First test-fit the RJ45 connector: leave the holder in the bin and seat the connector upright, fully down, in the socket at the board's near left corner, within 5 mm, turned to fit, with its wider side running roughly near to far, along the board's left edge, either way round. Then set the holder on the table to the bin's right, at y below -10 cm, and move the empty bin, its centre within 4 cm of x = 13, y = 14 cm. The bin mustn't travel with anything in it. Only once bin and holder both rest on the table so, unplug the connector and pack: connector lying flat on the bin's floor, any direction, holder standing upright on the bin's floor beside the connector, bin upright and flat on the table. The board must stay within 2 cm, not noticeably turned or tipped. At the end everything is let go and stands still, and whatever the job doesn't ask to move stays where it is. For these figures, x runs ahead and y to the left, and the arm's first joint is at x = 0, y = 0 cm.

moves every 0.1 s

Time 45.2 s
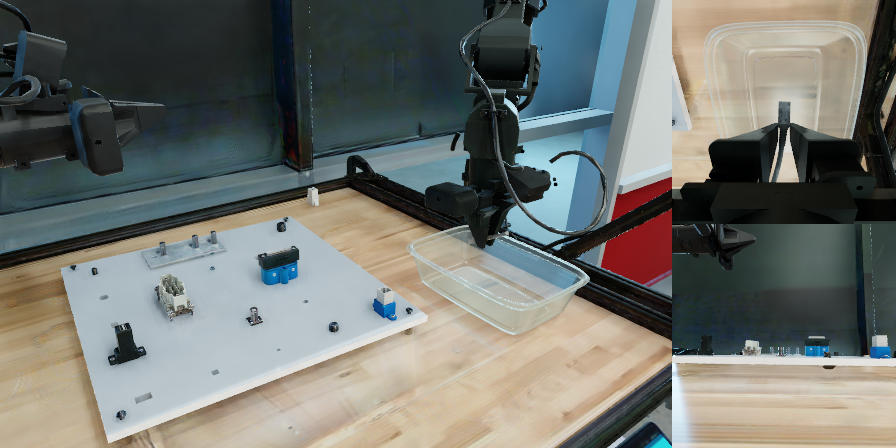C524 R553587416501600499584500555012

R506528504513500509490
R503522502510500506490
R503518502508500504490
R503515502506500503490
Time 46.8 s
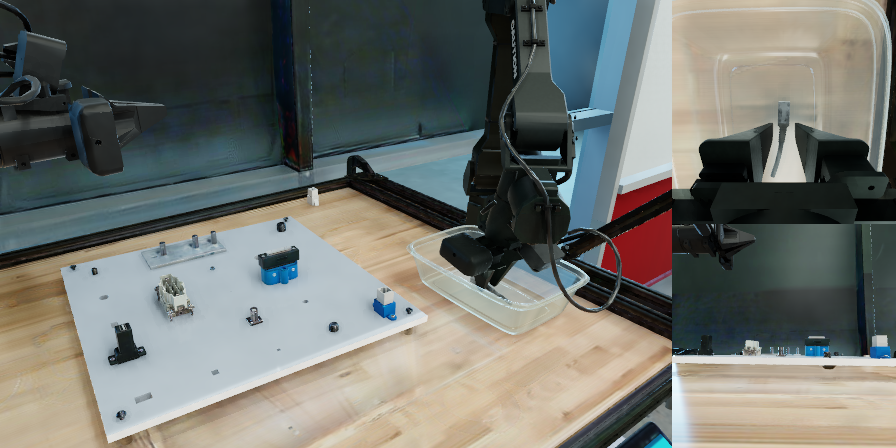C524 R556603417488598518584500555023

hold
hold
hold
hold
R499491500498500499500
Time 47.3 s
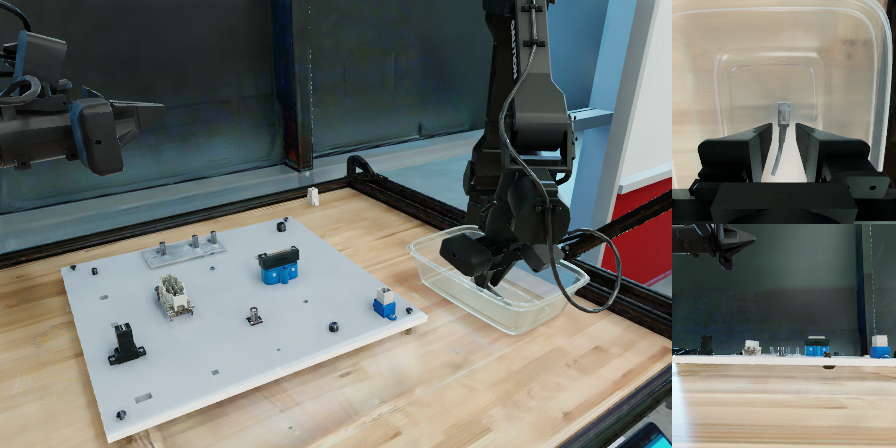C524 R555603417488598517584500555023

R498483499496499497500
R496469498492499494500
R494459498489499493500
R483459505489499493500
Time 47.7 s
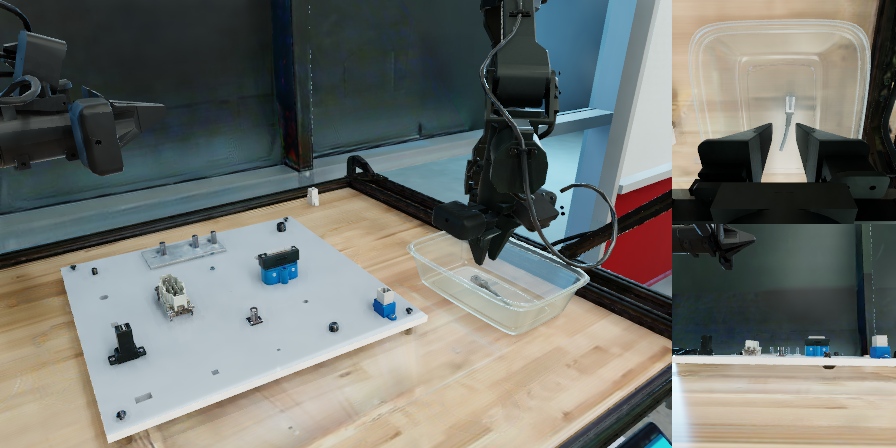C524 R553590417496600506583500555023

R472465513491498494500
R468481518495499497509
R469493519498499499509
R469499519500500500506
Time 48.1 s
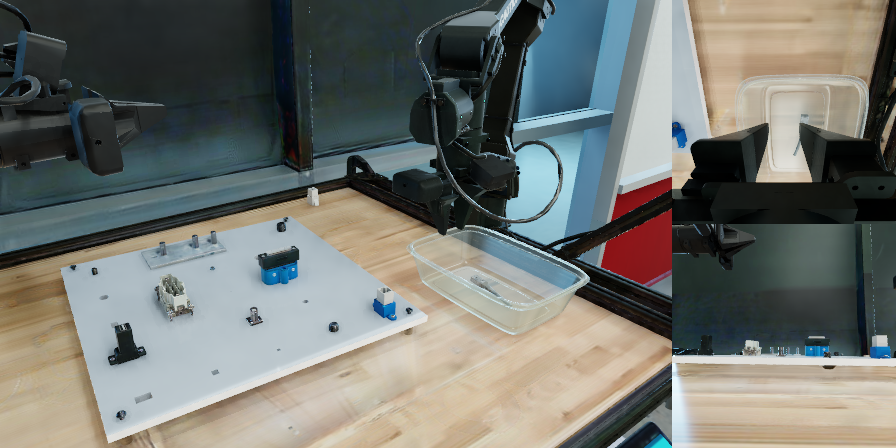C524 R540583424500600500583500556032

R479499512
R481500514
R477501520
R471501523
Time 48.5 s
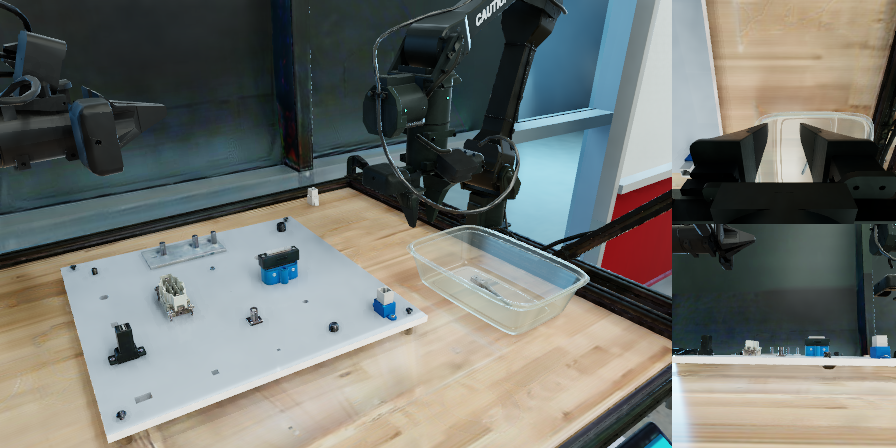C524 R531584431500600500582500557032

R481500515
R484500517500500500506
R481501523500500500506
R478502529
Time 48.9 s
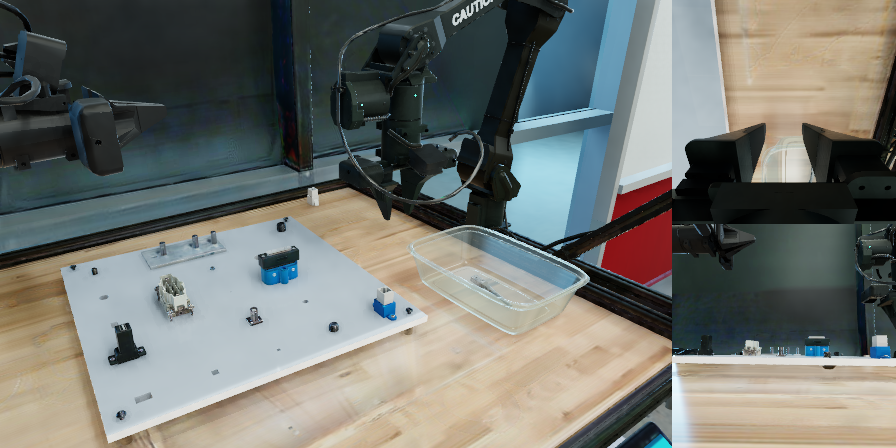C524 R523584439500600500583500556038

R485501519
R487501520
R486502527
R483503533
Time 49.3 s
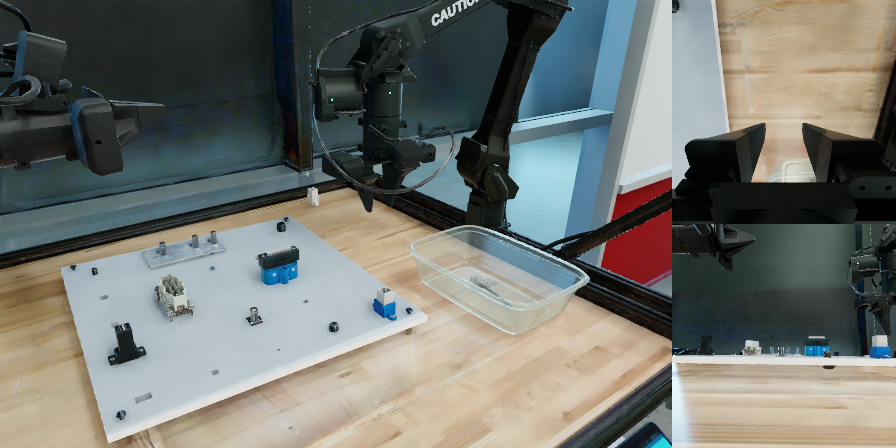C524 R517585449500600500583500556038

R489502521
R489501521
R486502527
R483502534
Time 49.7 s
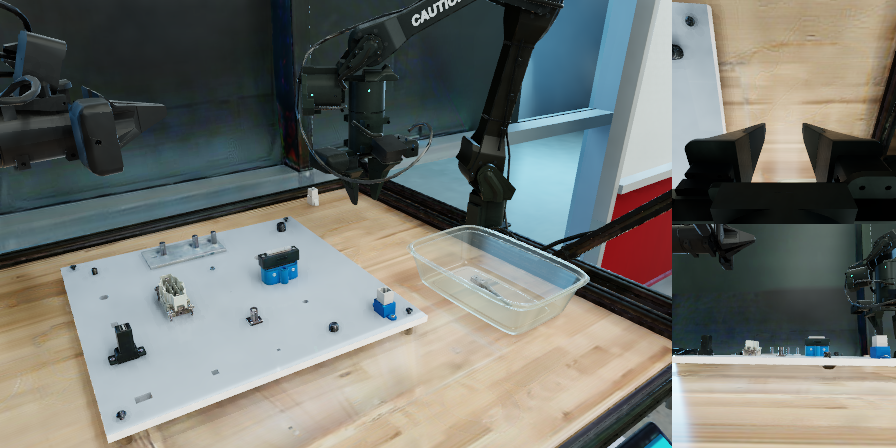C524 R511586459500600500583500556038

R489501521
R489502521
R486502527
R483502534
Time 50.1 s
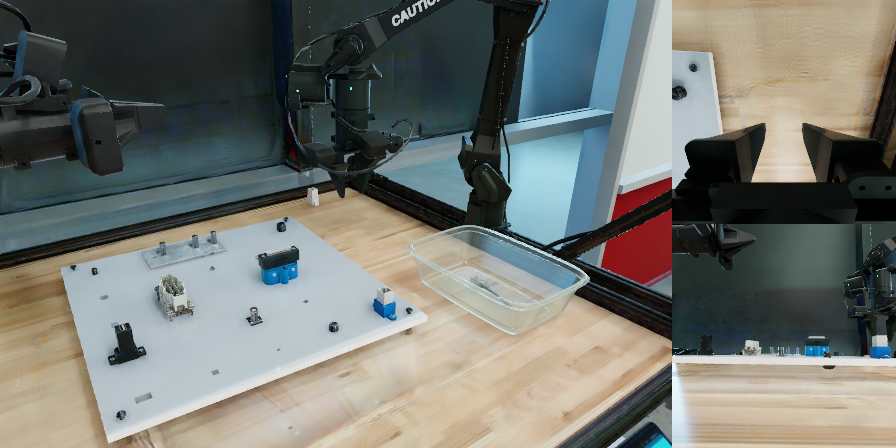C524 R506586469500600500583500556038

R489501521
R489502522
R486503527501500500500
R483502534
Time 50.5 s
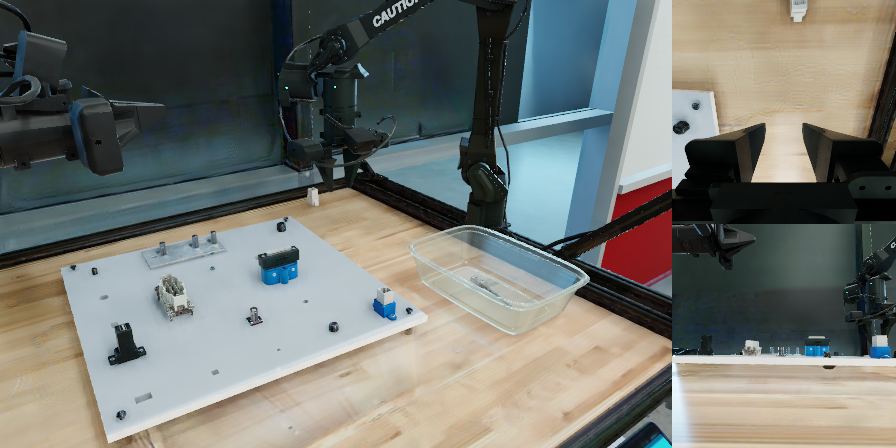C524 R500588480500600500583500556038

R488501521
R489501522
R486503527
R484503533
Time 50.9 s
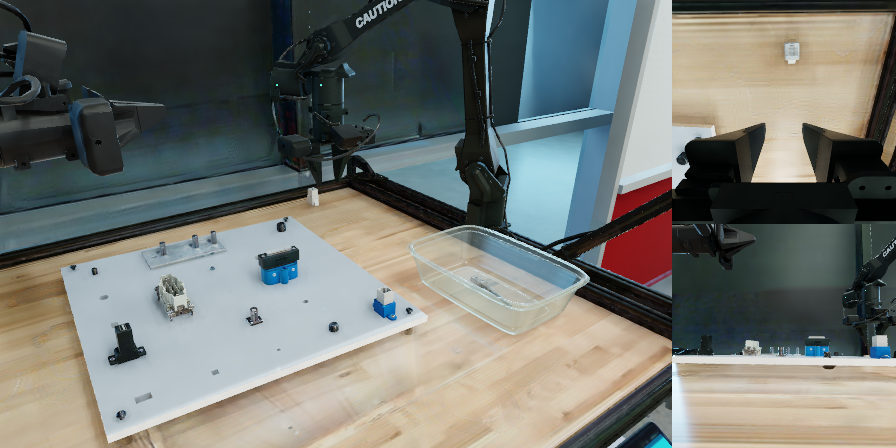C524 R495589490500600501583500556038

R490502520
R491503516
R491505517
R492506518
